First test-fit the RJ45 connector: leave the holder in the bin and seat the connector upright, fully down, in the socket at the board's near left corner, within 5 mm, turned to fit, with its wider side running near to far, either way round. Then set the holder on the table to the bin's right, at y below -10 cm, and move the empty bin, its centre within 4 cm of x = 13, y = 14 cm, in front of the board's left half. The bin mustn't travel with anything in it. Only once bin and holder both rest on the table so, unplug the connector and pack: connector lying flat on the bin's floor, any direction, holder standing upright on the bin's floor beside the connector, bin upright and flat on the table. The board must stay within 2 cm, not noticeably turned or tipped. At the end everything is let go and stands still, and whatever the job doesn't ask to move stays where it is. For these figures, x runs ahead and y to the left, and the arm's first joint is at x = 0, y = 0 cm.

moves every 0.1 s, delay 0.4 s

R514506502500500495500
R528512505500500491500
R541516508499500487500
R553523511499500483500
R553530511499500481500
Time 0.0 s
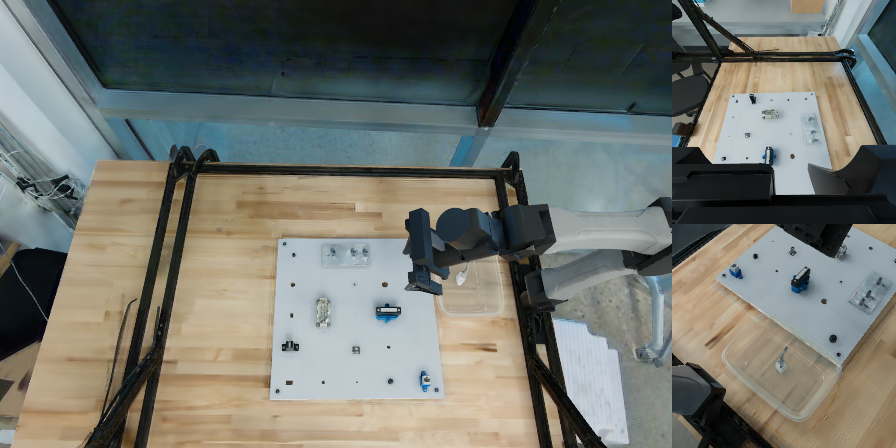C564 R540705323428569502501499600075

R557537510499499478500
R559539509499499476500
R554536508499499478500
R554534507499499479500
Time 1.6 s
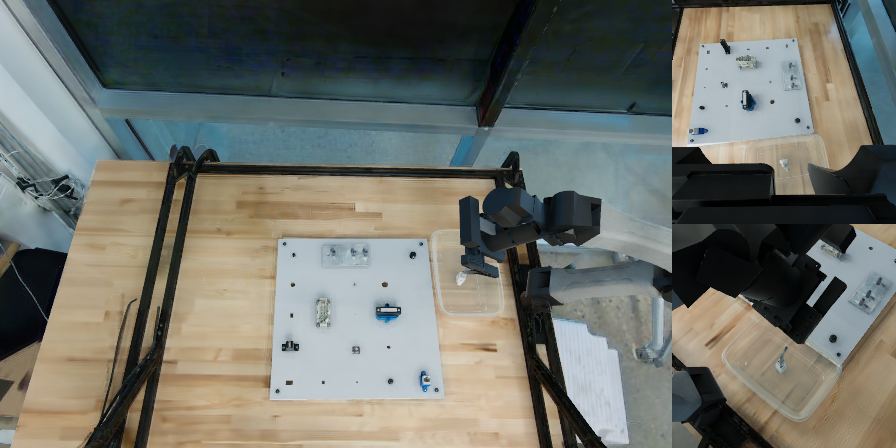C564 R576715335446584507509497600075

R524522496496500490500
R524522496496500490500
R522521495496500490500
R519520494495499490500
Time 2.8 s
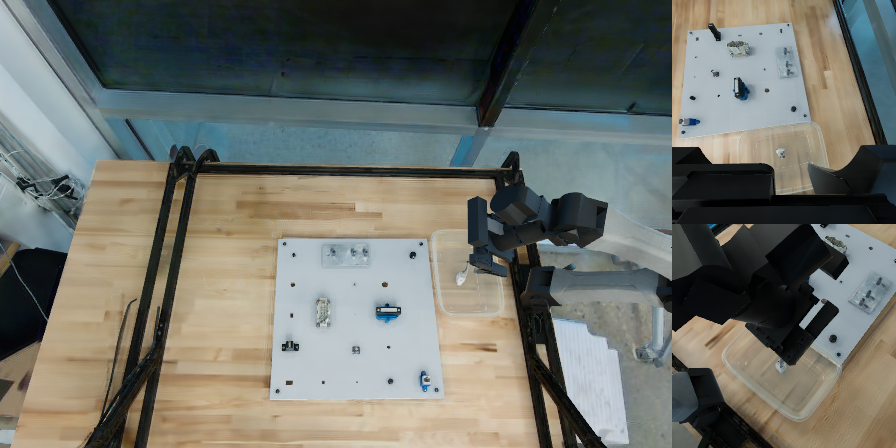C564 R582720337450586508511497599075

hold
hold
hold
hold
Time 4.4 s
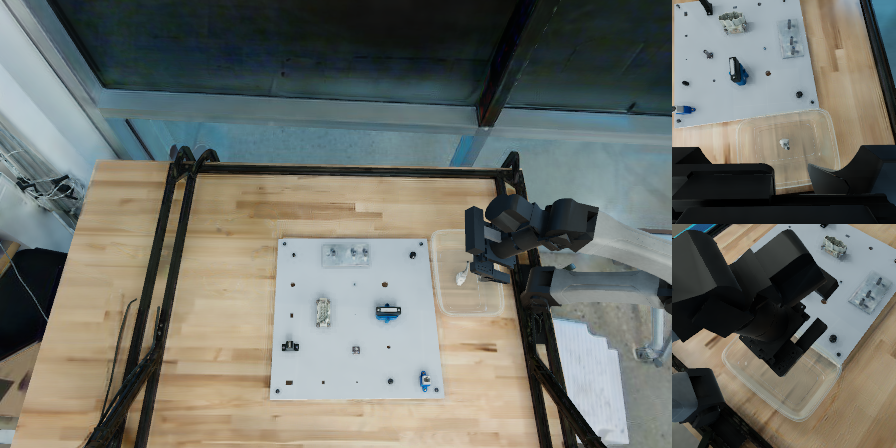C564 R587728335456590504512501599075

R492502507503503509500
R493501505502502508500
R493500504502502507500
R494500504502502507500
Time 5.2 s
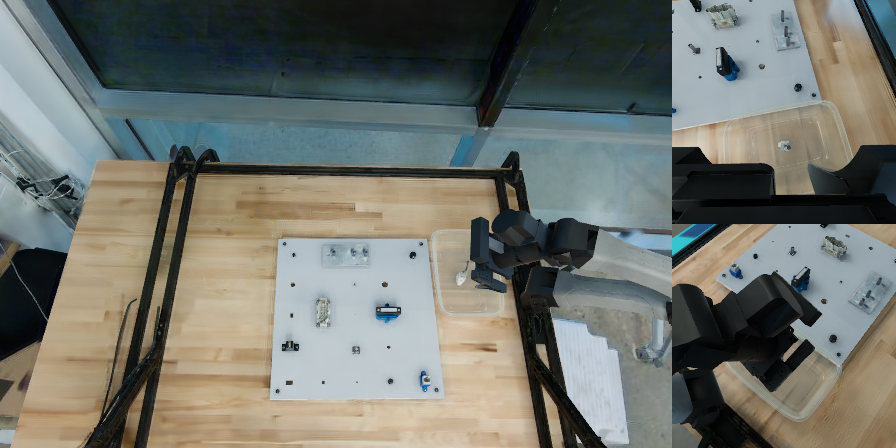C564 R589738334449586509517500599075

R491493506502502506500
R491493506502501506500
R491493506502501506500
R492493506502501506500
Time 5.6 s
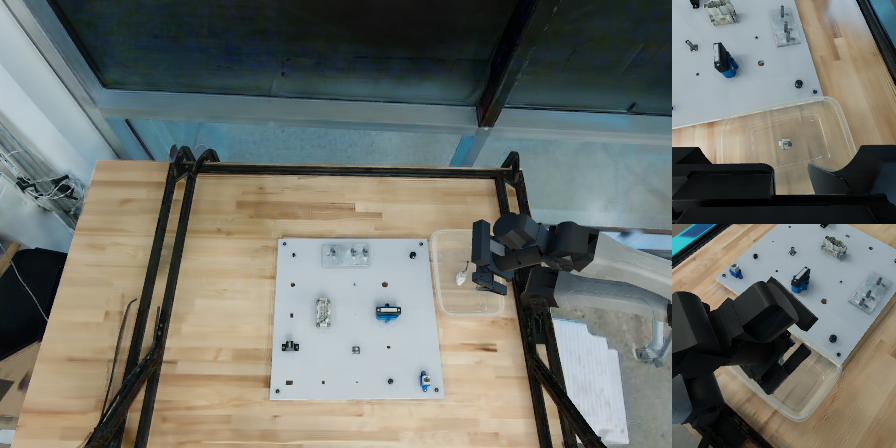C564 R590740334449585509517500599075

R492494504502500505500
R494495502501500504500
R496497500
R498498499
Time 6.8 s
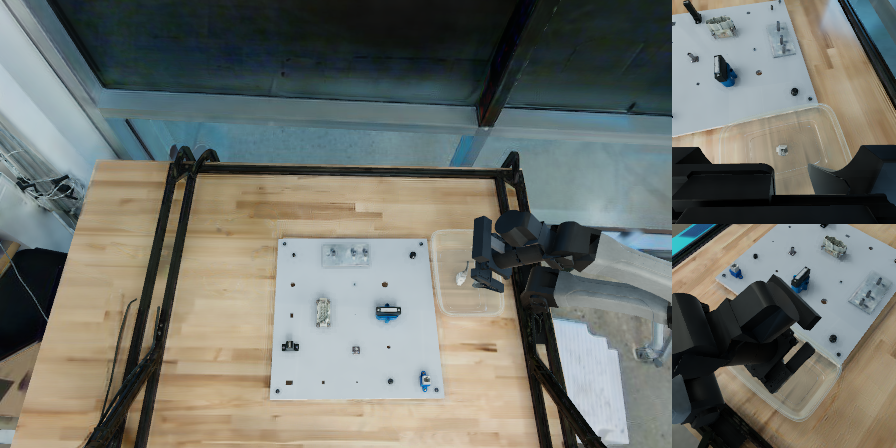C564 R587739336444582511519499598068

R495513501
R497514499
R497512499499500498500
R498512499
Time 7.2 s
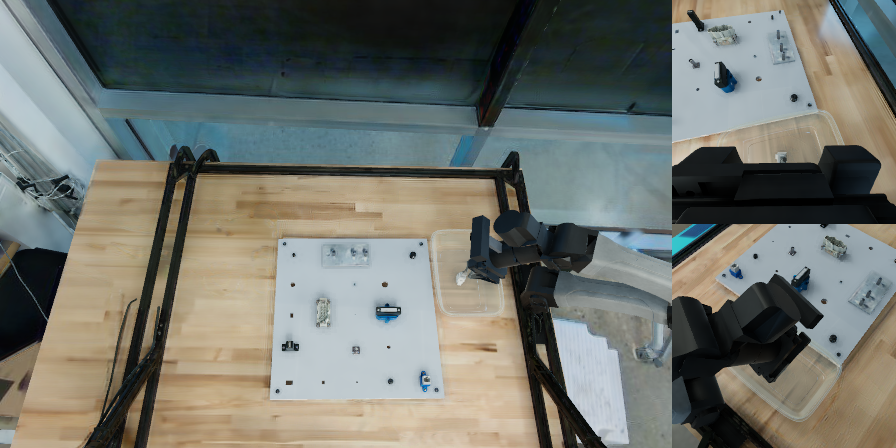C564 R584740337440579513519498598031

R501513499498500497500
R503514498498500496500
R504513497498500496500
R503510497499500496500
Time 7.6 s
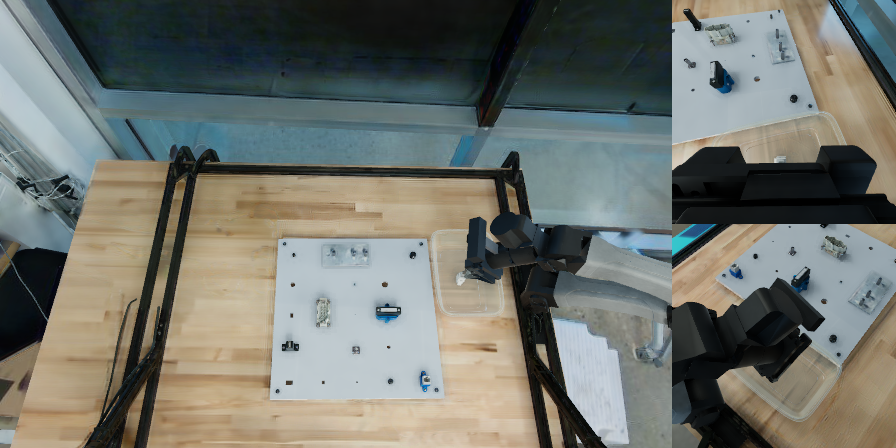C564 R583742337440579513519499598034

R503508498499500497500
R502507499
R502507499499500497500
R503507499499500497467
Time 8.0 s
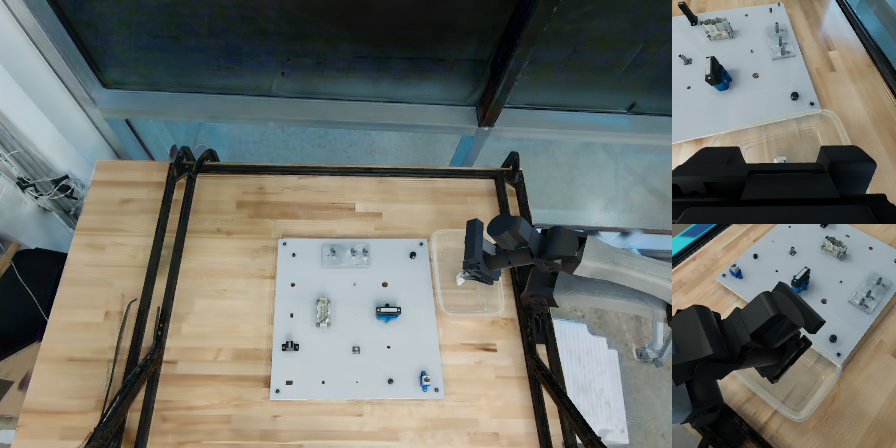C564 R584744337441580512519499598034

R503507498499500497467
R503505499499500497481
R502503499500500498494
R502503499500500498494
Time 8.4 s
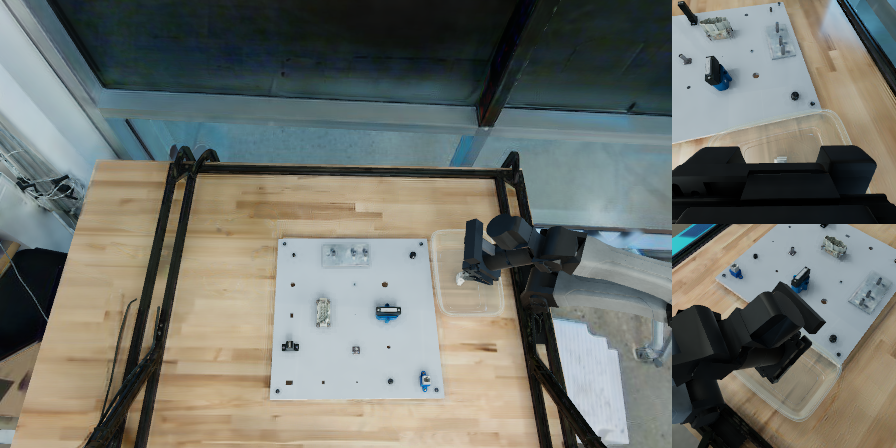C564 R583745337441580512519500598027

R503503499500500498494
R503503499
R503503499
R503503499
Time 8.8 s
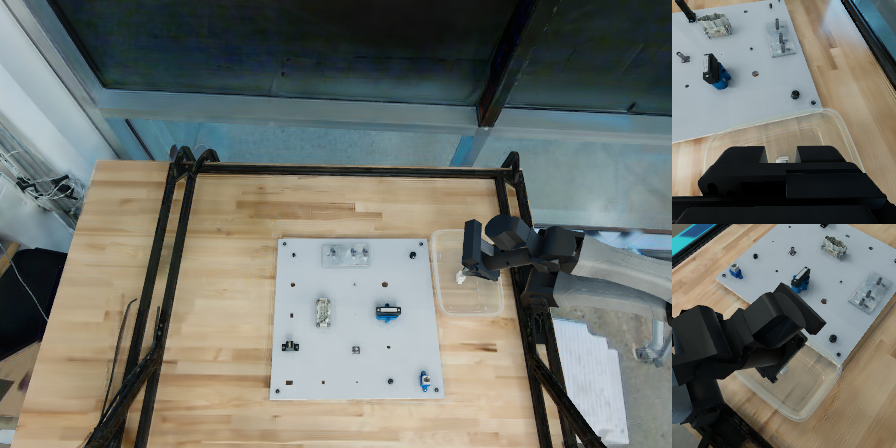C564 R583745337442581511519500598007

R503503499
R503503499
R503503499
R503503499
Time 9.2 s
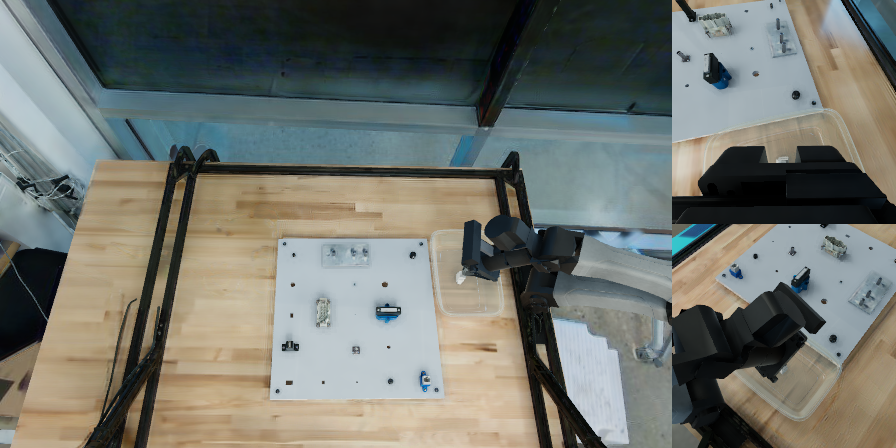C564 R583745337442581512519499598007

R503502499
R503502499
R503502499
R503502499
R503502499
R503502499
R503501499
R503499499
R503497499
R502495499
R501492499
R500490500
R504480497498502497494
R509470494497503495494
R506454493499505497494
R497441496503506501494
R484443489507503504494
R478454480509501505494
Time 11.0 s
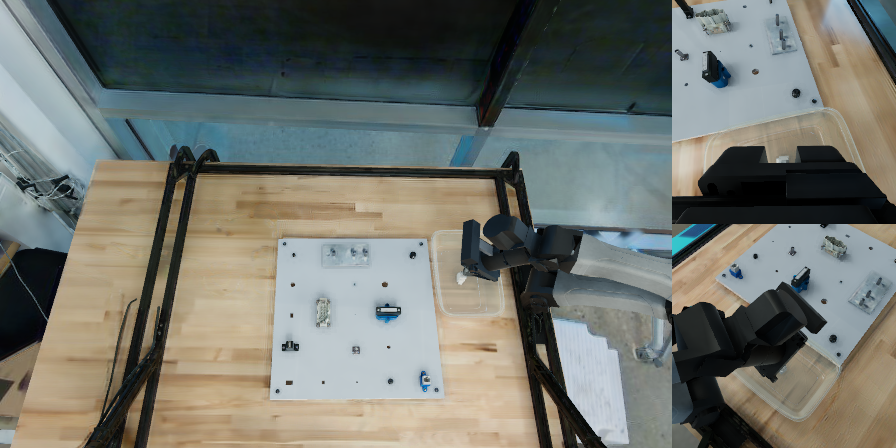C564 R585745335447584509520502598007

R479466478509501504494
R479473477510503504494
R475473476510505506494
R472474473509504508494
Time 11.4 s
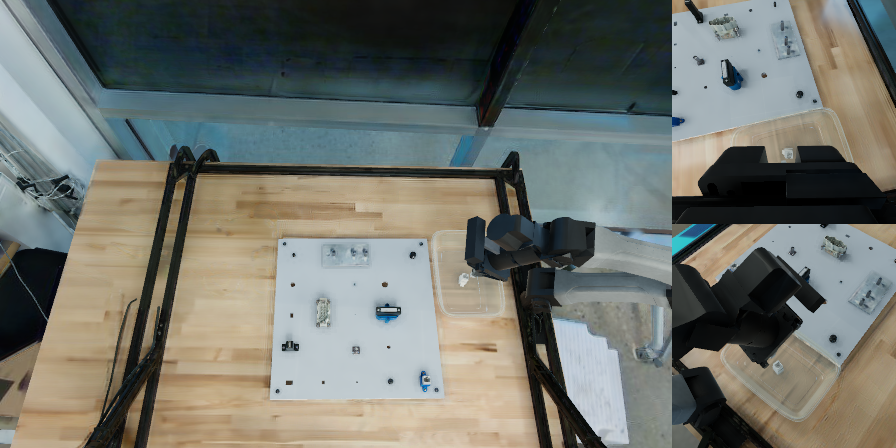C564 R585733331450586510518499598007

R470474470507503509494
R469475467506503508494
R469474465505502509494
R467476461504500508494
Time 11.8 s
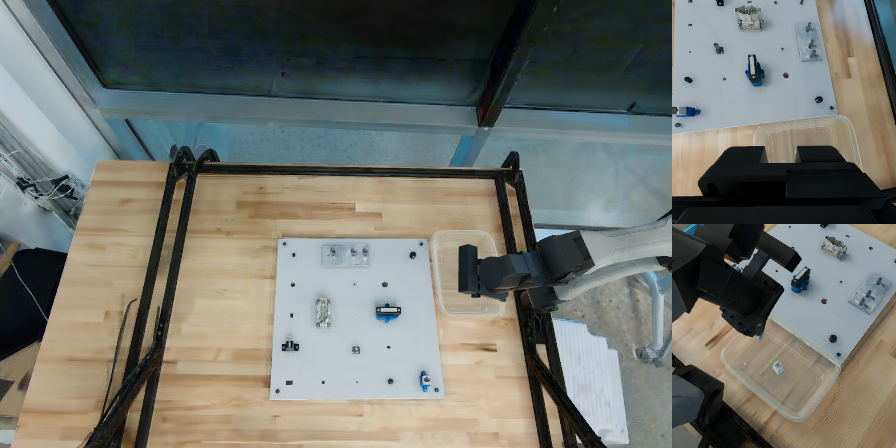C564 R581732320456588515509488599007

R468478460503499507494
R469478460502498506494
R468479457501497506494
R468480456501497506494
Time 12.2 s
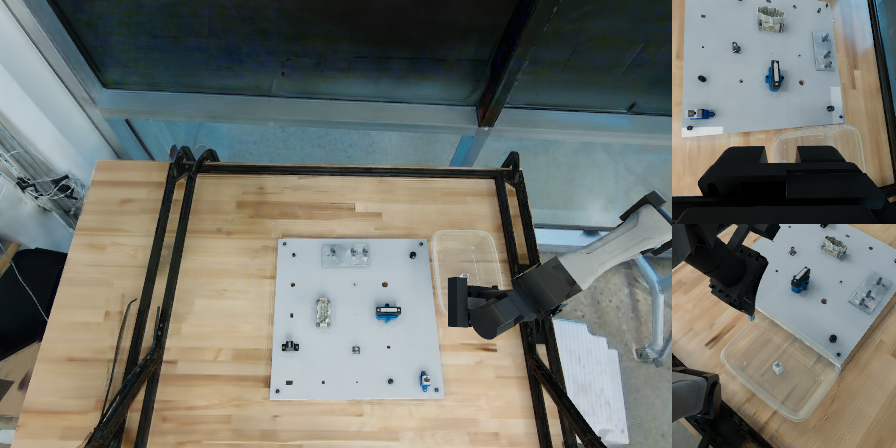C564 R576731310458588523504477597007

R469481458500497506494
R468483457500497506494
R467483457499497506494
R467483456499496506494
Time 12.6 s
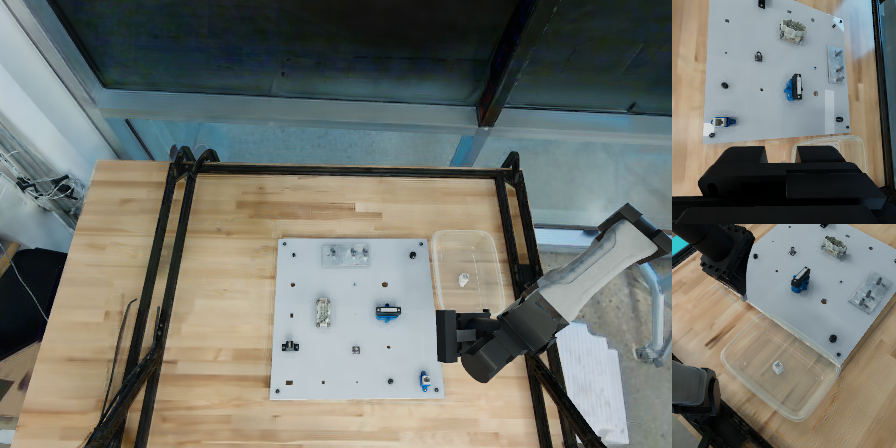C564 R570730298460587528498469595007

R474484468497497506494
R478486472496498507494
R480488475496499507494
R478490471495499508494
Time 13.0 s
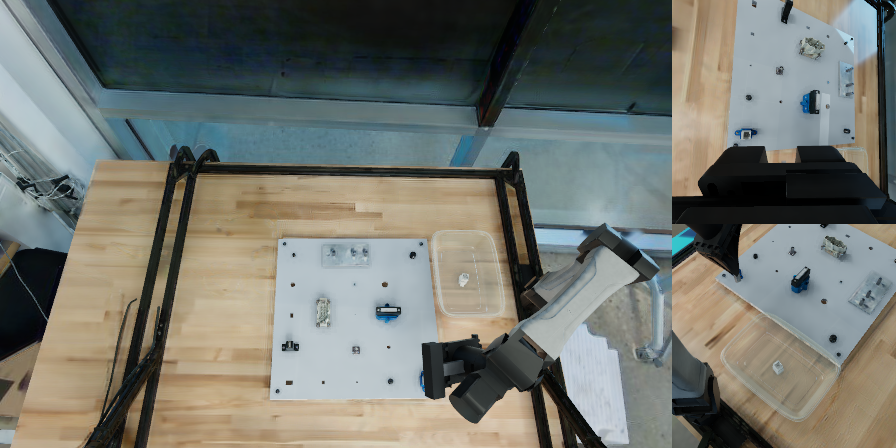C564 R563730287460587531493464593007

R479491471494499508494
R481489476494499508494
R482489479493499508494
R484490481493499508494
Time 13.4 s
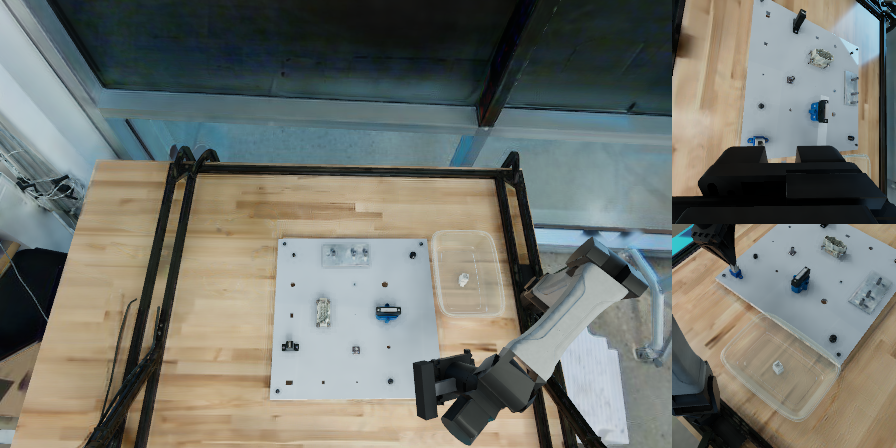C564 R559731281460586532491462592007

R485492481493499508494
R486495481493499508494
R486498481493499508494
R486500481494499507494
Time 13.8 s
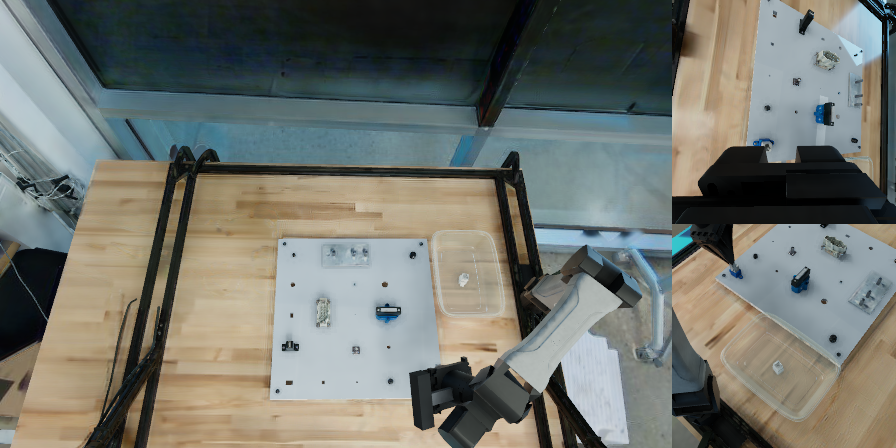C564 R558733279460586532490461592007

R486500483494500507494
R485498483494500507494
R485495484493500508494
R485494484493500508494
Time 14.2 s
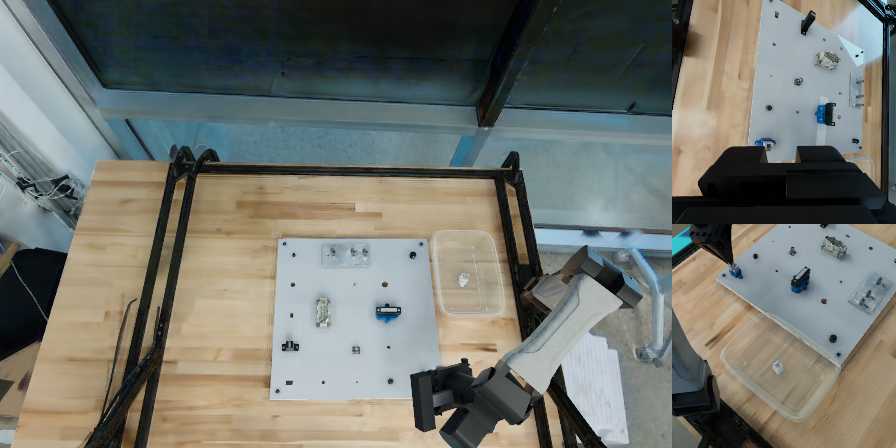C564 R558733278460586532490461591007

R485494484493500508494
R485493484493499508494
R487493485494499507494
R489493488495499506494
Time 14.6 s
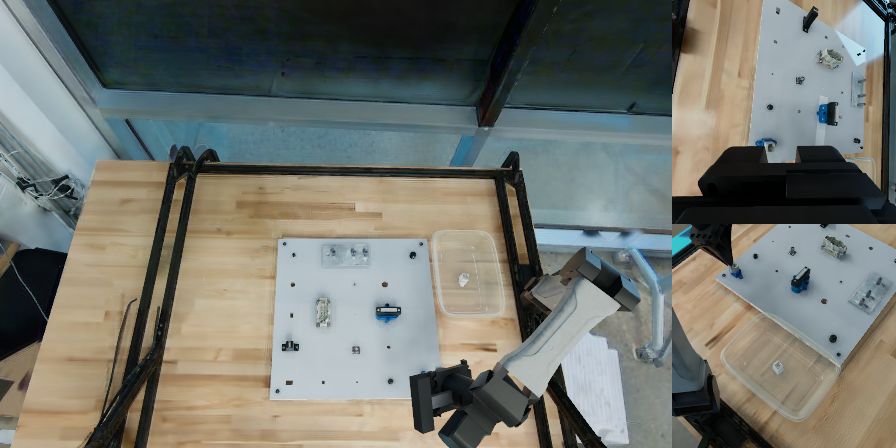C564 R559735278461586533490460591007

R492493491496500504494
R494494494497500503494
R496494496
R498495498
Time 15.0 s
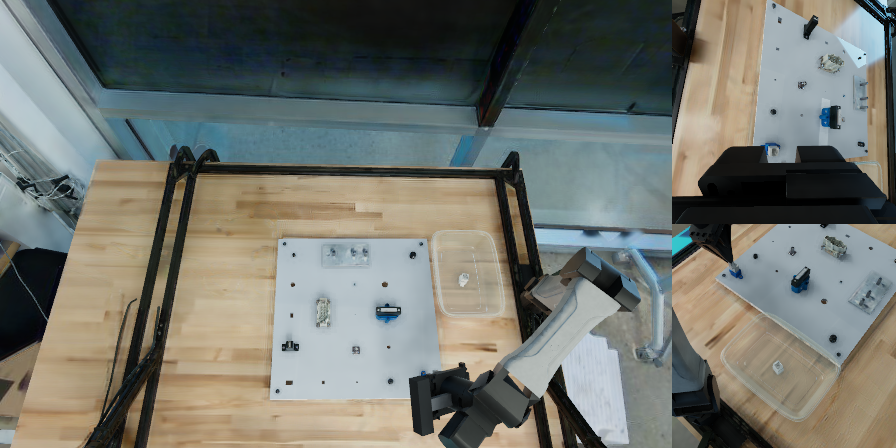C564 R557735276457585530491463592007

R500497500
R500498501
R501498501
R501498501
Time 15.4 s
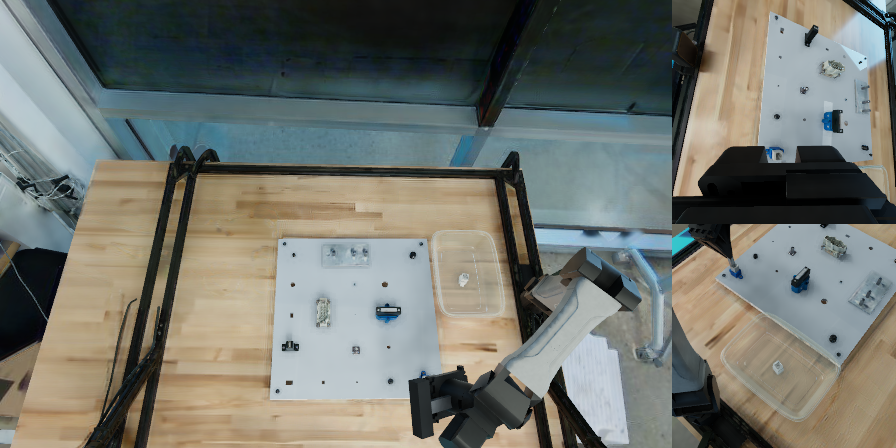C564 R555734274455585528492465593007

R501498501
R501499501
R501499501
R501499501
R501499501
R501499501
R501499501
R498500500500500499494
R495501498500500498494
R496503498
R499507500502500496494
R502514503504500494494
R503517504505500494494
R504520504506500493494
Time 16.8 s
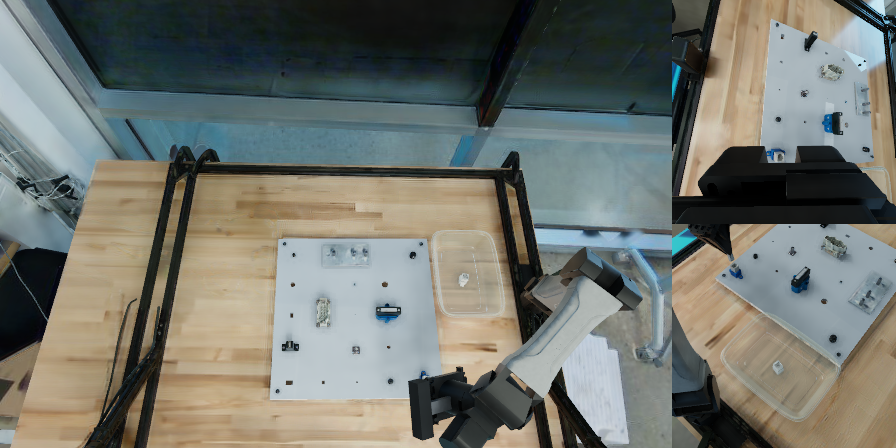C564 R554732272453584526493467594007

R505521505506500492494
R504522505506500492494
R504521505506500492494
R505518504505500493494
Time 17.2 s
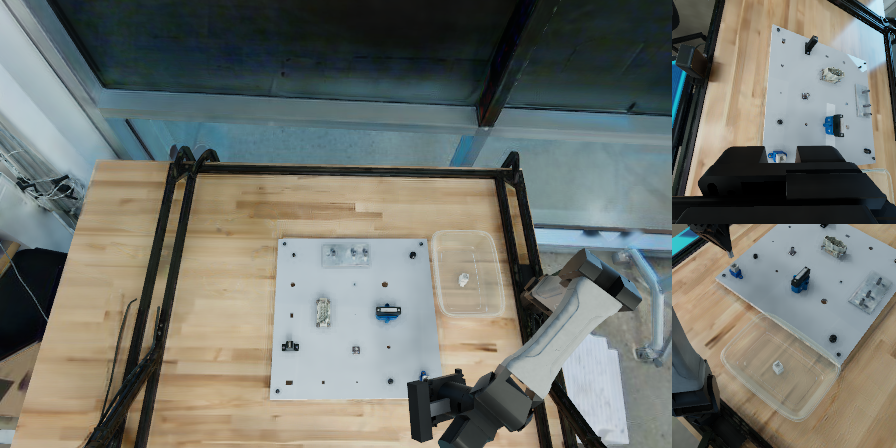C564 R553732272453584526493467594007

R505515504504500494494
R505512504504500495494
R504512505503500495494
R504511505503500495494
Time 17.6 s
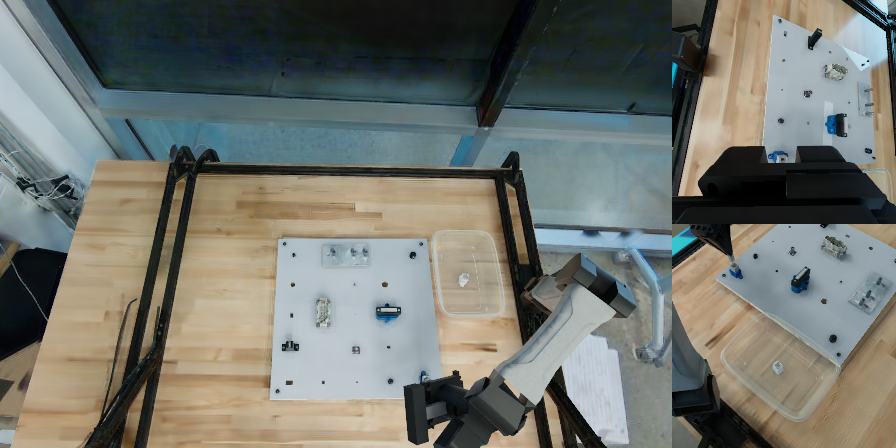C564 R553735272455585528492465593007

R504512505504500495494
R505511504503500495494
R504509504503500496494
R503504503501500497494
R503504503501500497494
R503504503
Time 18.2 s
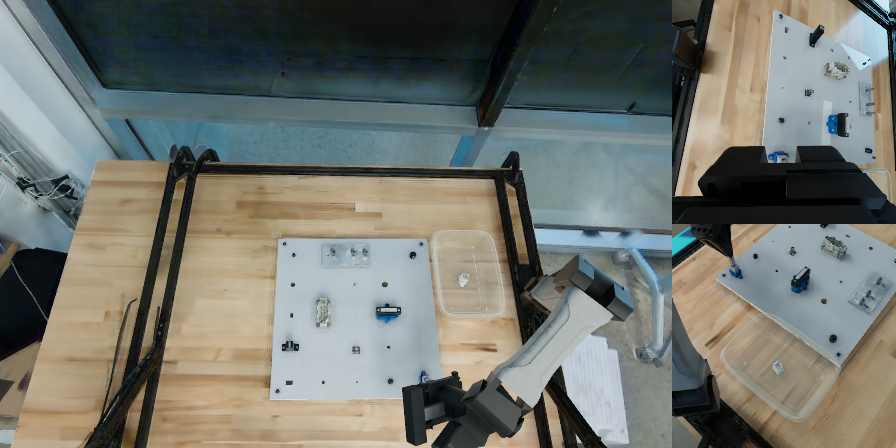C564 R553737272456585530491463593007

R503504503
R503504503
R503504503
R502503502
R502503502
R502503502
R502503502
R502503502
R502503502
R502503501
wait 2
R499501496
R498501492
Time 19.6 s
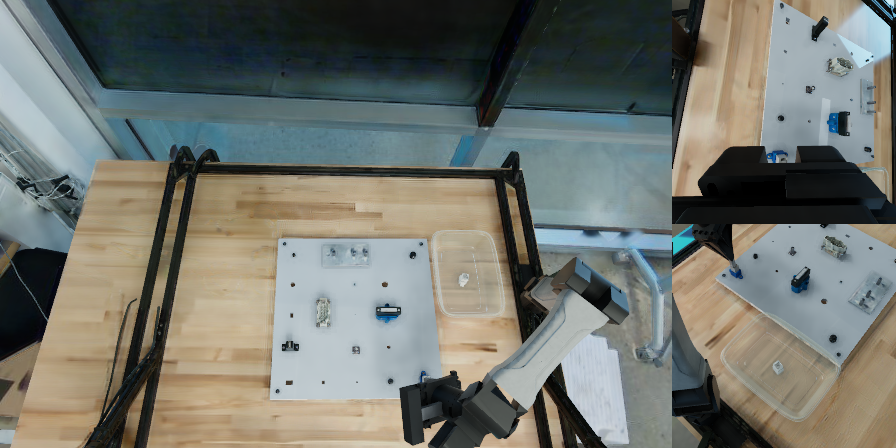C564 R554738273459586531490462592007

R498501489
R498501486
R498501487495501504494
R497501489490502508494
R498501489486503511494
R498501488483503513494
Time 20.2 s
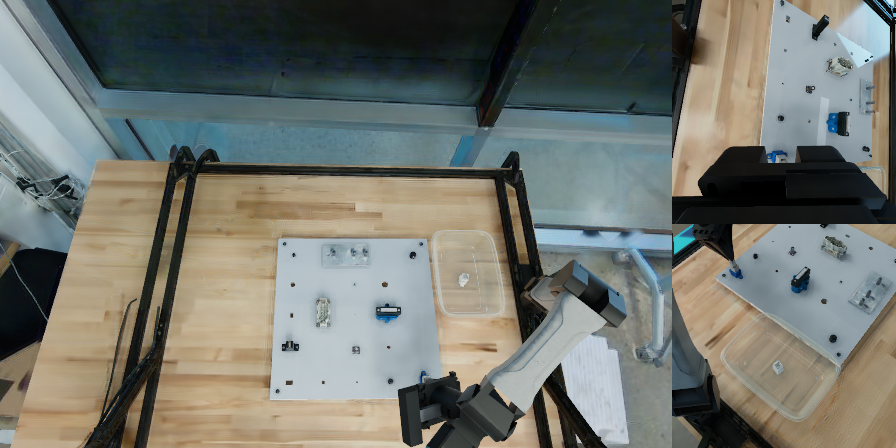C564 R553738273460586533489460591007

R499501487482503513494
R498502487481503512494
R499503488481502512494
R499504488481502511494
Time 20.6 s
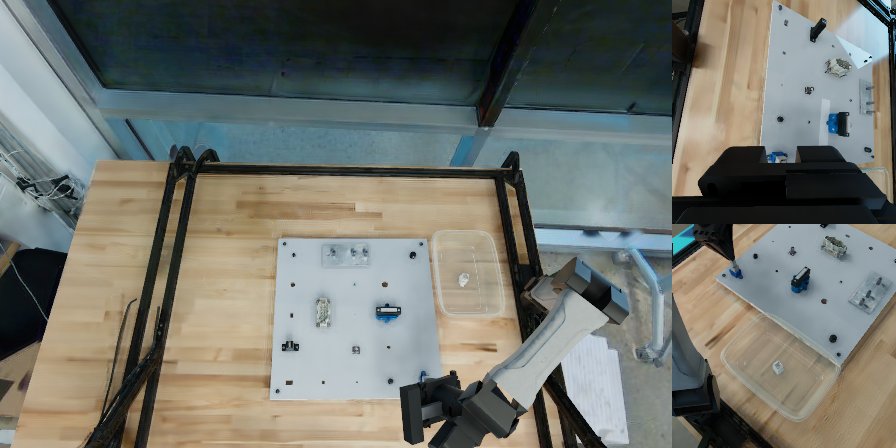C564 R553738273457585530492463593007

R500505488481501510494
R500506489481501509494
R501508490481501509494
R501508491481500508494
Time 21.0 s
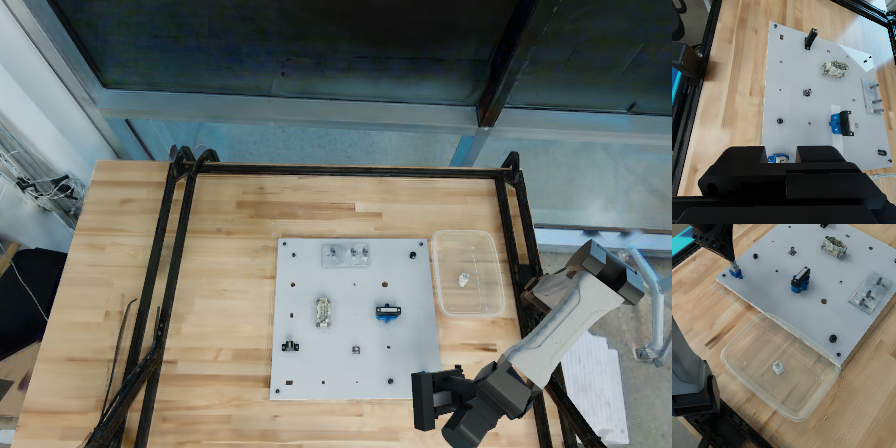C564 R554738274447582521496473596007

R502509492483499506494
R503511494485499504494
R503511495489499501494
R503511495492499499494
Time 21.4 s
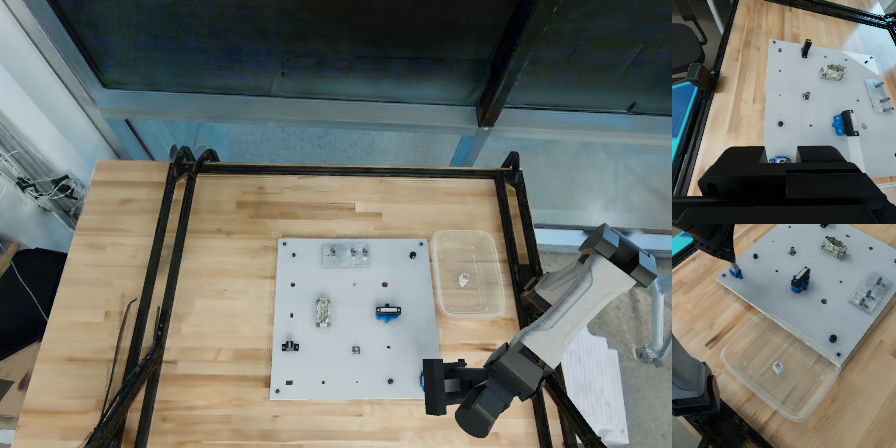C564 R554738274438578511499485599007

R504511495495498498494
R503505496496499499494
R500500500500500500494
hold
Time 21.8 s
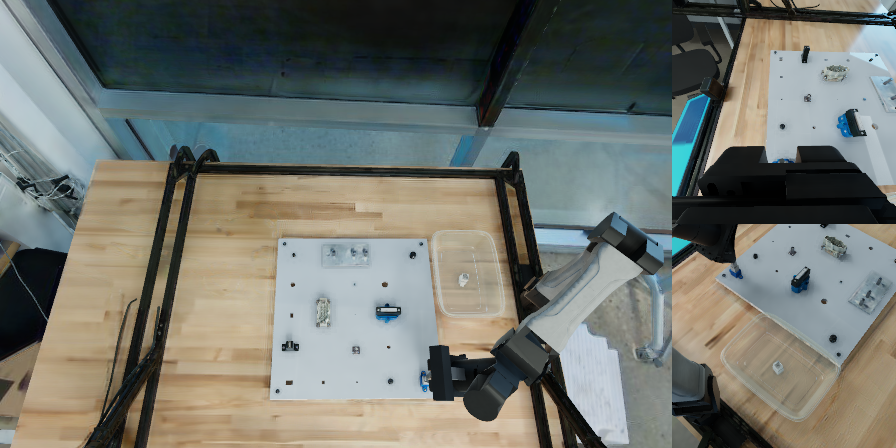C564 R554738274433575503500495600007

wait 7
R500501500
R500503500
R500503500500500500531
R500502500500500500531
R500503500499500500527
R500503491496499500507
R501504489495498500500
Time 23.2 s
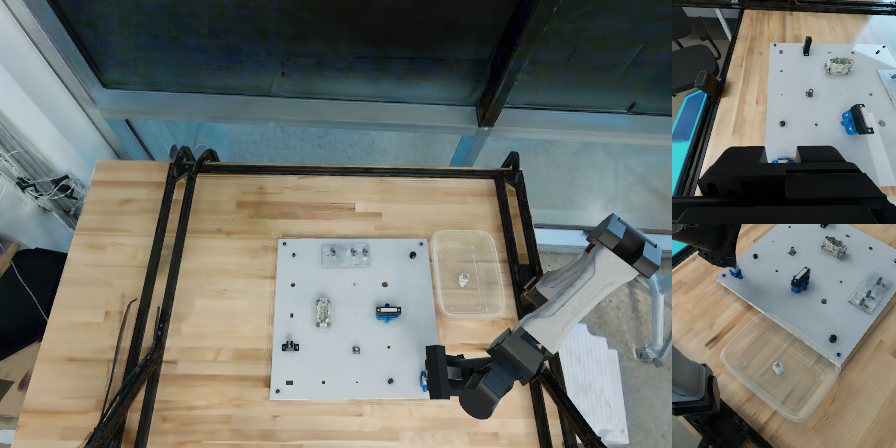C564 R554741275435576503500496600009

R501504489495498500500
R501504489495498500500
R501504489495498500500
R501504489495499500500
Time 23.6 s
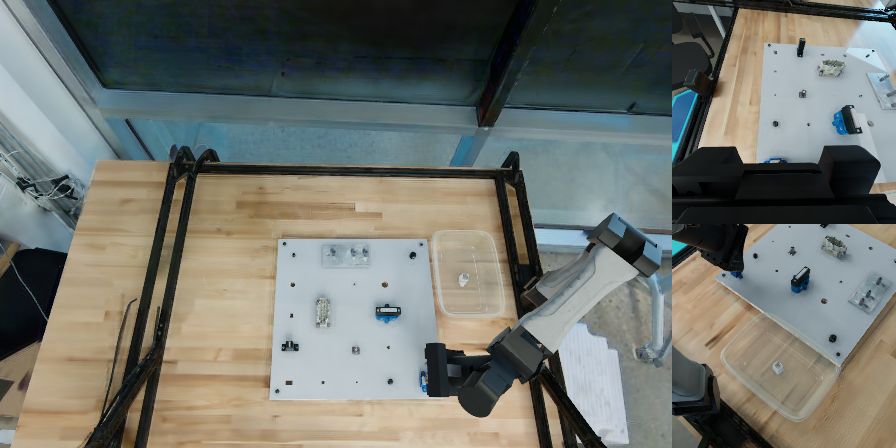C564 R554741278435576507501492600037

R512499492496499498500
R523493495497500497500
R531487502498499497508
R538480508499497497508
R539476521499495497500
R529470530497497501500
R521470531496498503500
R518476535496498501505
R517483538496499498505
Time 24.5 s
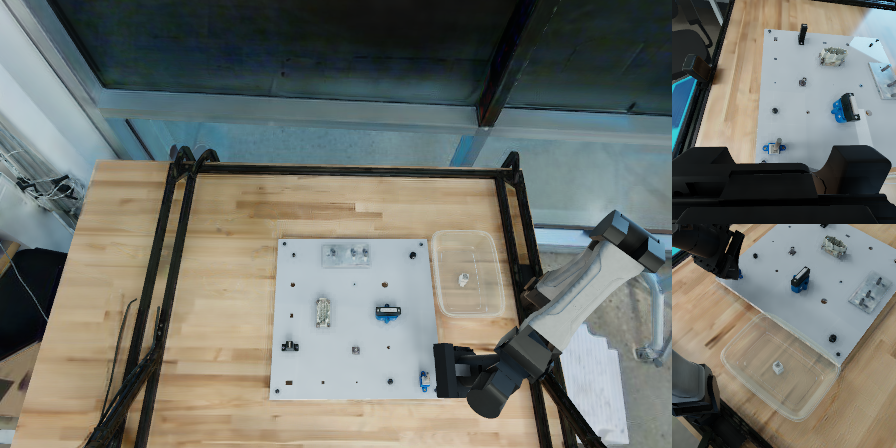C564 R562741279440580507499491600045

R516487537497499497500
R516489538497500496500
R516492537496500496500
R515493536496500497500
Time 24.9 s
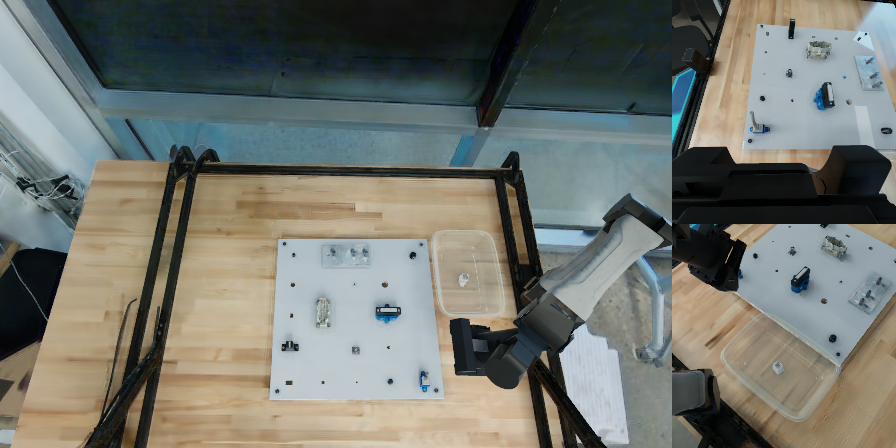C564 R570735291443582504498494600050

R515495536496500497500
R514495536496499497500
R512495534496499497500
R512495534497498498500
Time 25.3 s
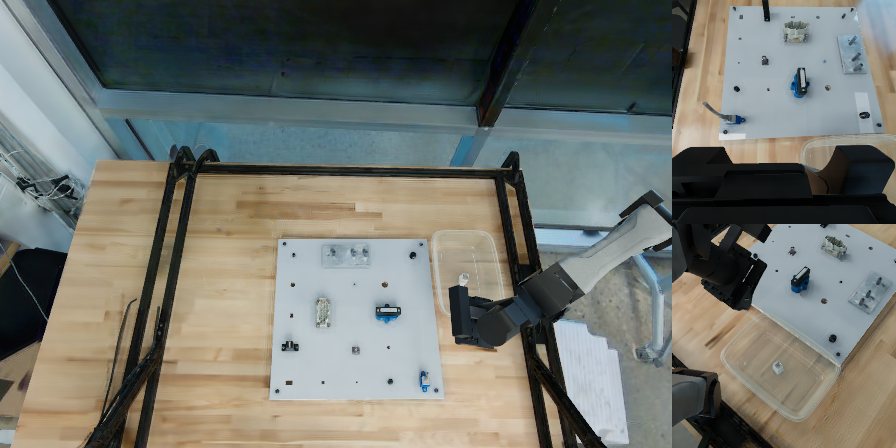C564 R574735302451587505503497600049

R511496535497497498500
R510496534498497499500
R506497534500496500500
R503497531502495501500
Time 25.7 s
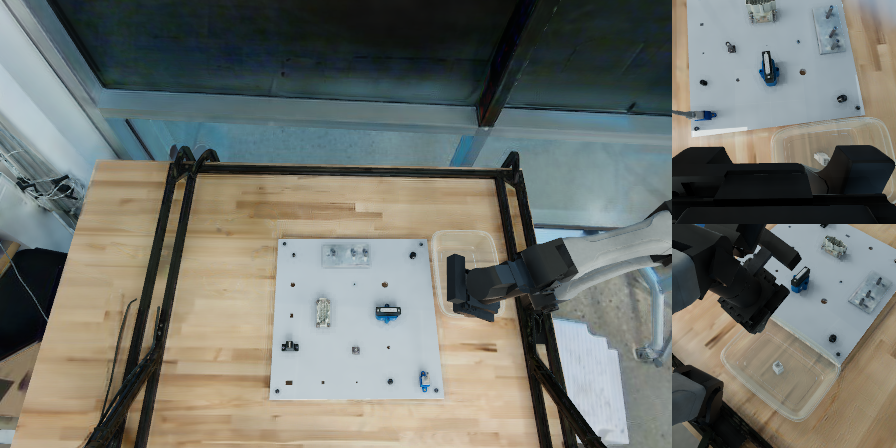C564 R579736316460591504511500599049

R500498529503496502500
R497496526504496503500
R495494520505496504500
R494497514505497505500
